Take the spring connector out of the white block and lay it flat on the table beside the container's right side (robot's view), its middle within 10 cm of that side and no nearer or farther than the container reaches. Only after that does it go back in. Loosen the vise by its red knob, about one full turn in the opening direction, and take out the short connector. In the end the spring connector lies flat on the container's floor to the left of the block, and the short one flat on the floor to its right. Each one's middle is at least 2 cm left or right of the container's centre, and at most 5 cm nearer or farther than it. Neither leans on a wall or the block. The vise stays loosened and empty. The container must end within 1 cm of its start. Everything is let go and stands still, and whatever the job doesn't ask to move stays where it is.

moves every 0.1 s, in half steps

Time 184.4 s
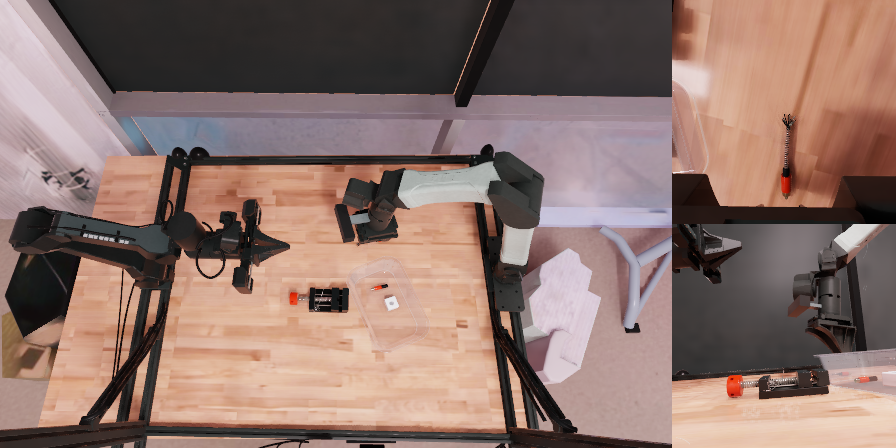C567 R536760354486599494476503597029

R486558509506502500500
R500554504504502494500
R508548502504502490500
R506534504504504492500
R504528504504502494500
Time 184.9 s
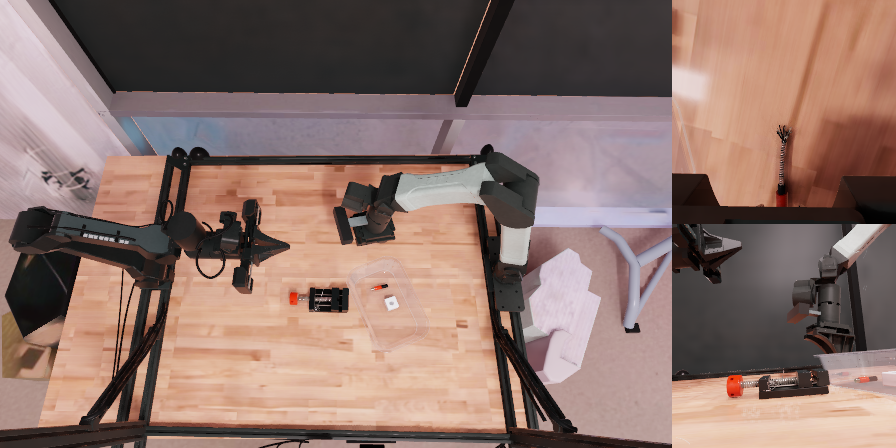C567 R535765354485599494476502597029

R506526504504502492500
R506524502504502492500
R506522502504504492500
R506522502504504492500
R508520502504502492500
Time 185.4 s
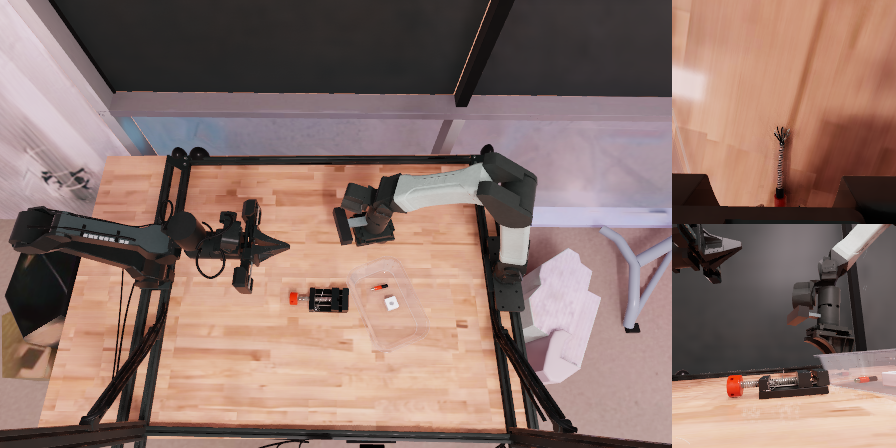C567 R535766355486599495477502597029

R506514502502502494500
R502506500
hold
hold
hold
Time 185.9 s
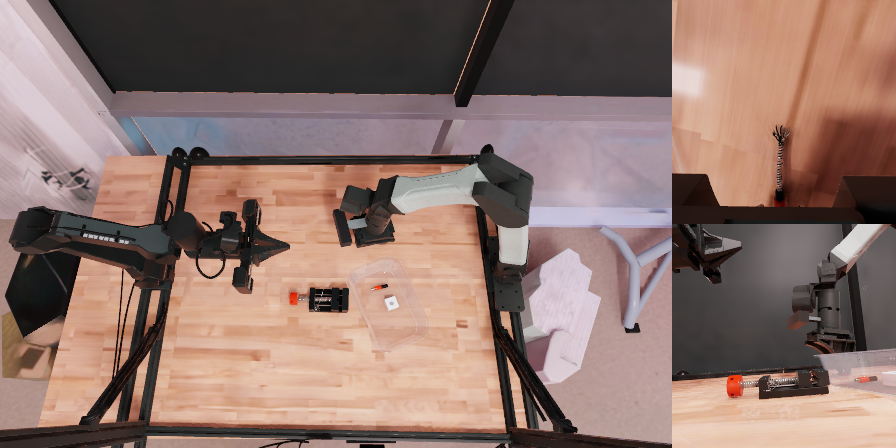C567 R535768355488599496478501598029

hold
hold
R500498500500500498471
R502496500500500498471
R506478498500500496484
R510460498500500496493
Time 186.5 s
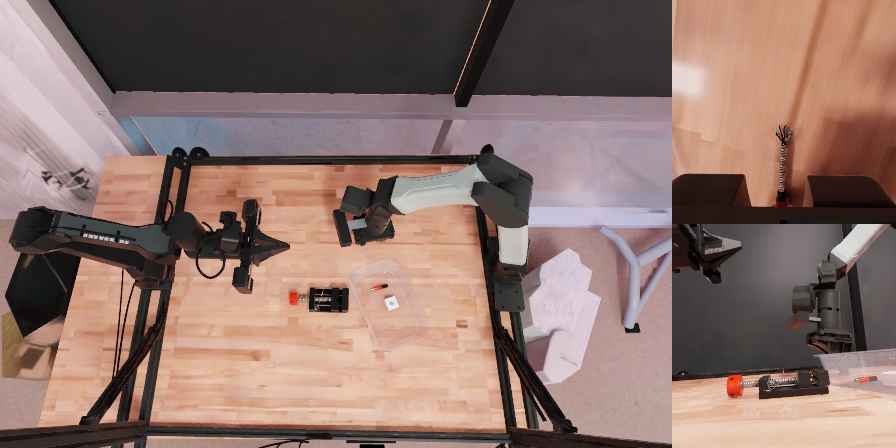C567 R536768355489599496478502598008

R510420498500500496493
R504378500500500498493
R503364488502504502493
R511364472504508504493
R523400423504516506493
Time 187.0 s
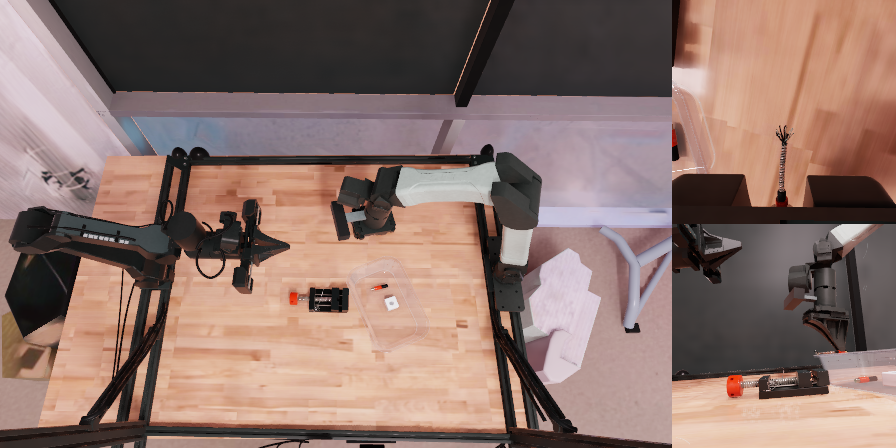C567 R535753352489599497480501598008

R525434387502520506493
R536458354500524504493
R551474340500528500493
R551478350500530498493
R546474362500532500493
